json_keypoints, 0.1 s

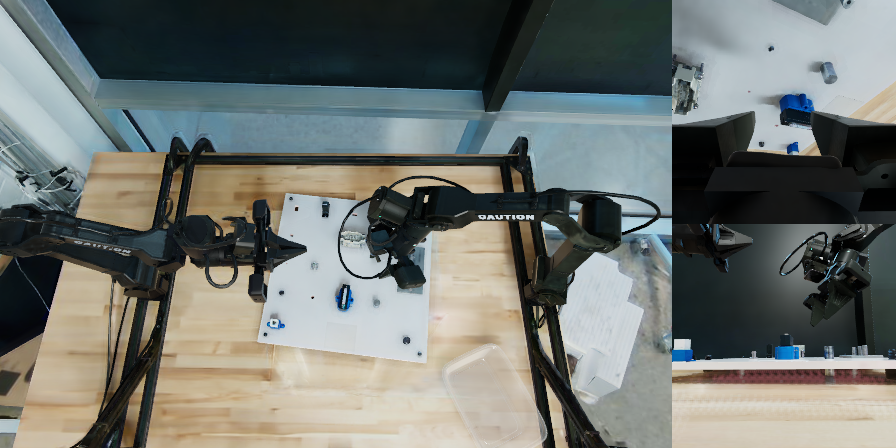R 383 -37 116, 44 26 -86, -33 94 11, 49. Camera 467 283 1053, 1 -41 -91, -100 0 -1
{"arm": {"points": [329.8, -67.4, 219.3, 394.0, -69.0, 112.2, 371.1, -4.6, 119.7]}}

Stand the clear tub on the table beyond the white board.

{"arm": {"points": [323.6, -51.0, 217.8, 385.6, -38.0, 110.1, 352.1, 22.0, 120.4]}}
